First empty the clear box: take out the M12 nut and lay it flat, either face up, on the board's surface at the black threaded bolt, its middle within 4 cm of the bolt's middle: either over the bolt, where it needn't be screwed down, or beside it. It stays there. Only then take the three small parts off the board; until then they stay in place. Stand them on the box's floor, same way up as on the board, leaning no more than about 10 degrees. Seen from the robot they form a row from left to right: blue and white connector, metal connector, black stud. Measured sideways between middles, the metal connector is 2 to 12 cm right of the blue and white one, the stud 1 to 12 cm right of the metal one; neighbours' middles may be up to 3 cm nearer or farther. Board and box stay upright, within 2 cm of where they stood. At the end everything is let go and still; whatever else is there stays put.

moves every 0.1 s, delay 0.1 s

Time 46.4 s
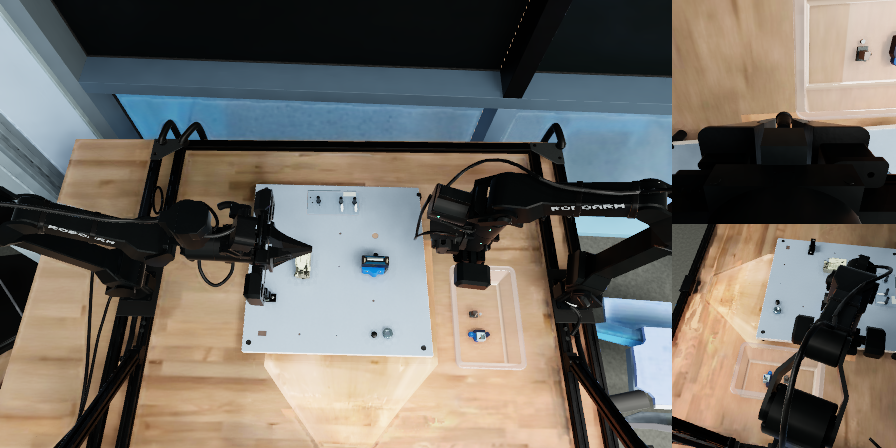C566 R561730336492600501492500400014

R521500469500496500490
R520507471500496500490
R520514473500497499490
R514523481
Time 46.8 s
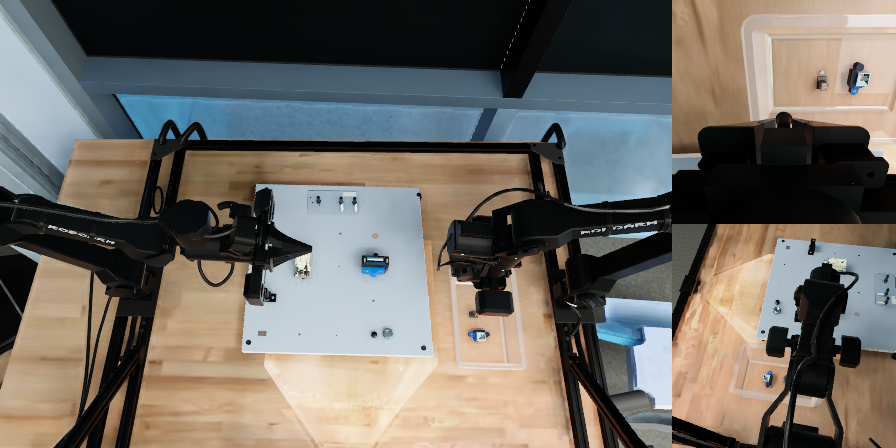C566 R569731323492600500497500400014

R508527490
R504522495
R502518497
R501517499
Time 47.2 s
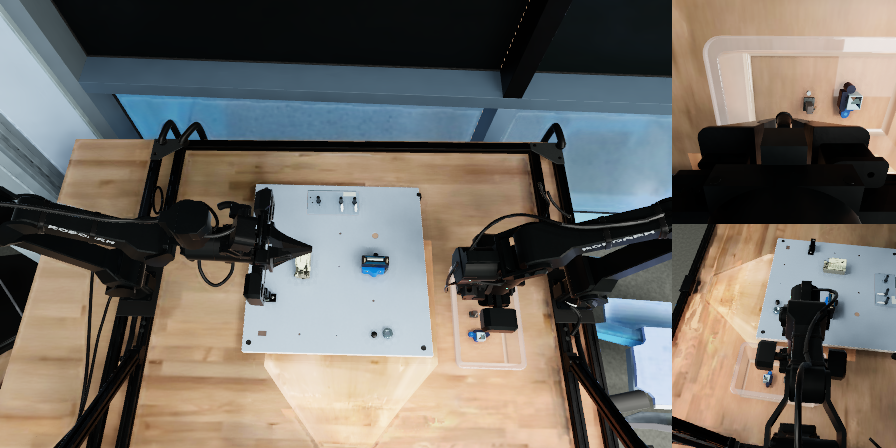C566 R571740319492600501498500400014

R501516500
R501513500
R501510500
R501506500
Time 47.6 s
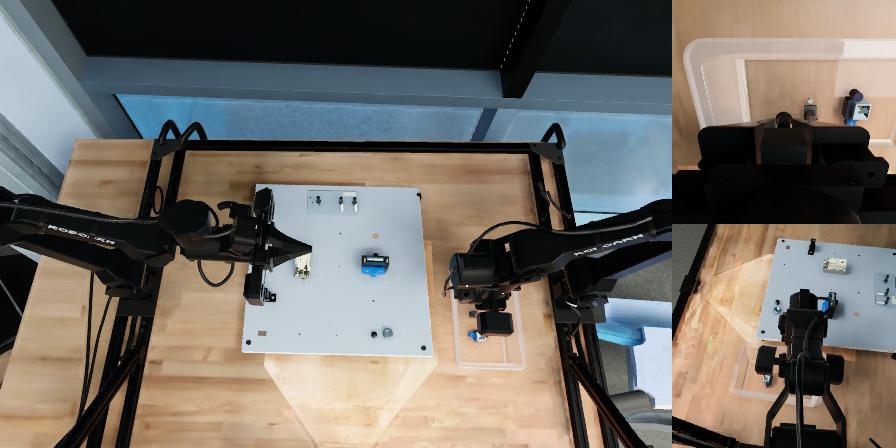C566 R571745319492600501498500400014

R501504501
R501506501
R501507500
R501507500
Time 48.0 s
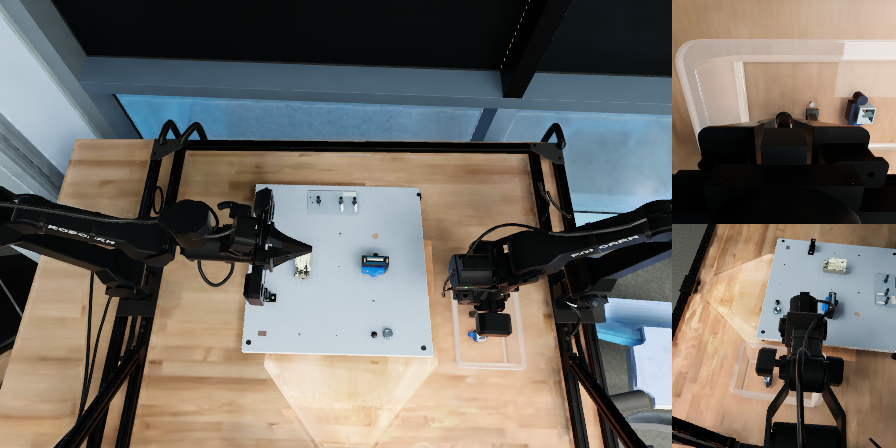C566 R571747319492600501497500400014

R501507500
R501505500
R501502500
hold
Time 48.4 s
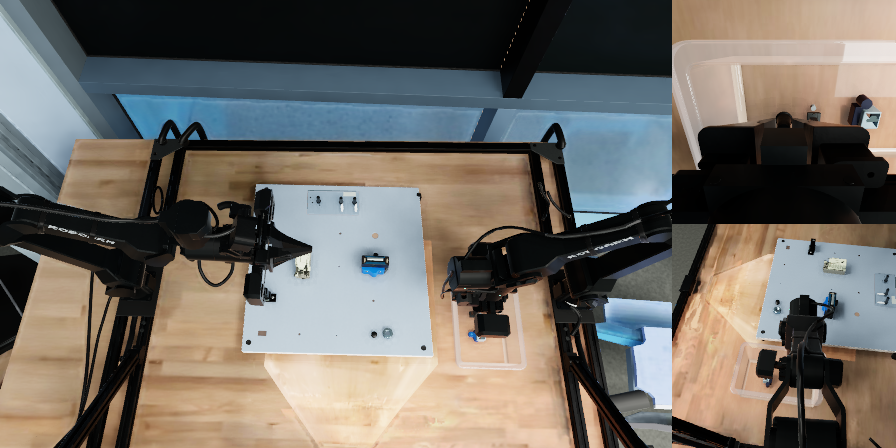C566 R571749319492600501497500400014

hold
R501501500500500500514
R502501500499500500509
R501500500500499500507
hold
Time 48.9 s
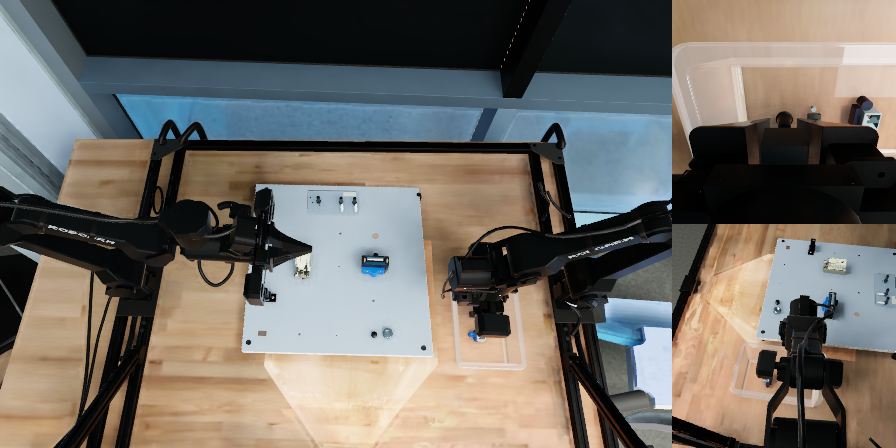C566 R572749319492600501497500400023

hold
hold
R500486500
R500472500
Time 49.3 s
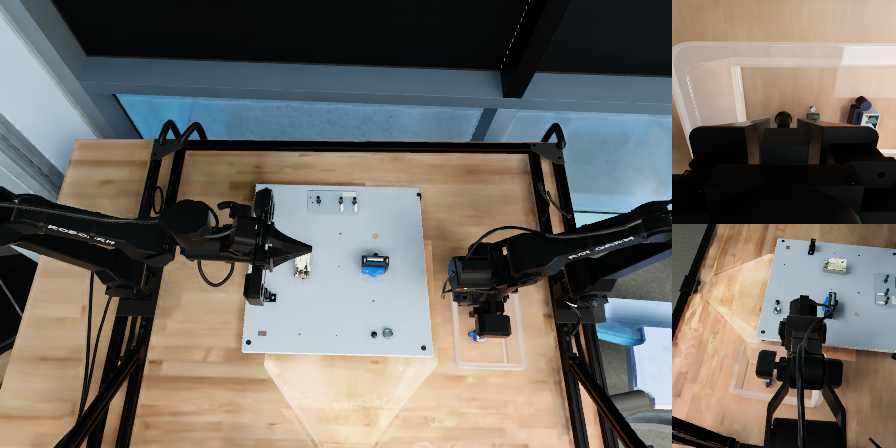C566 R571749319491600500498500400023

R501461501
R502459501
R501459500
R501462500
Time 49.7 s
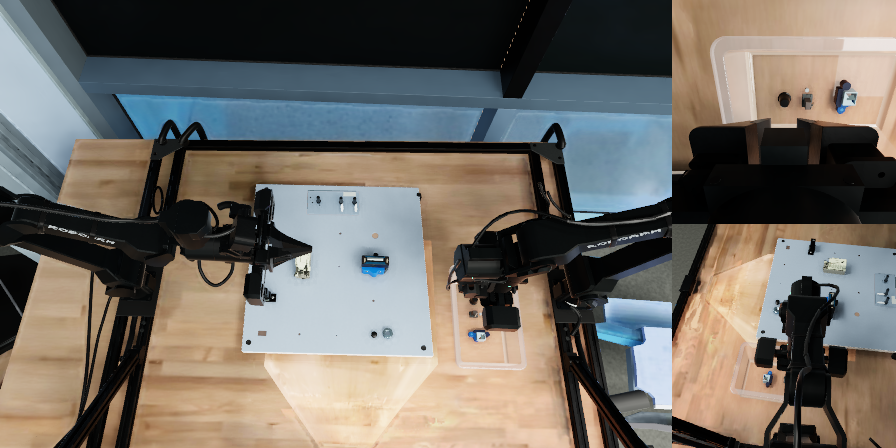C566 R571734319492600501498500400023

R501478500
R500493500
hold
hold
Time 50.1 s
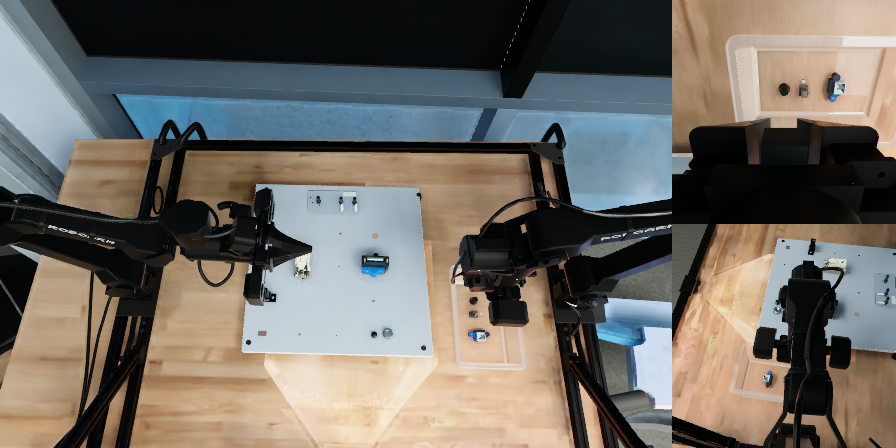C566 R572726319492600501498500400023

hold
hold
hold
hold
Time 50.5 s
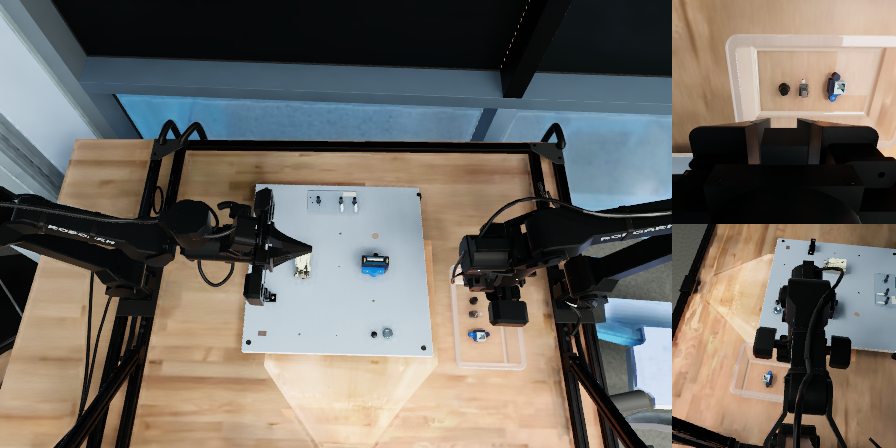C566 R571726319492600501498500400023

hold
hold
hold
hold
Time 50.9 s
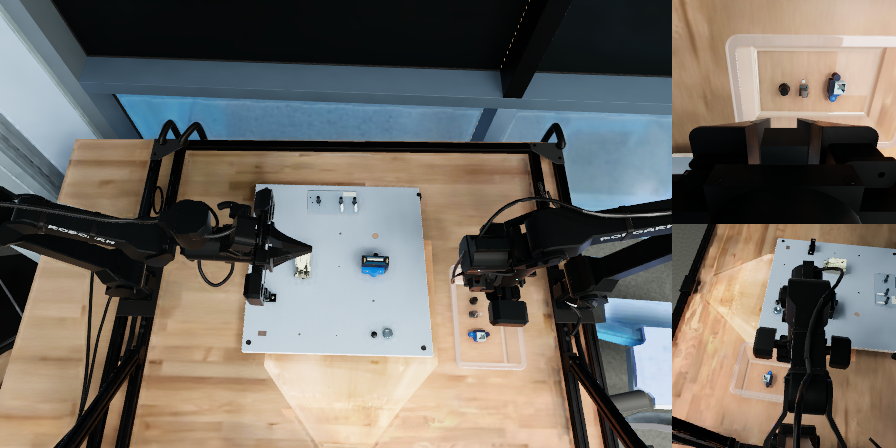C566 R572726319492600501498500400023

hold
hold
hold
hold
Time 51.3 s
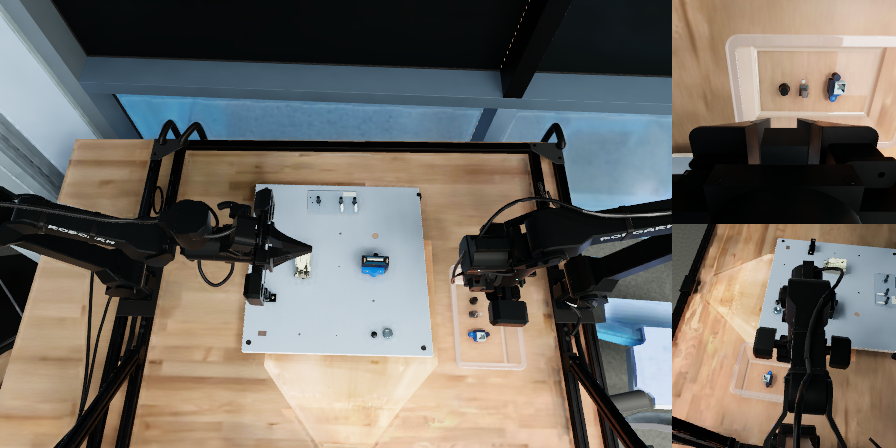C566 R572726319492600501498500400023

done
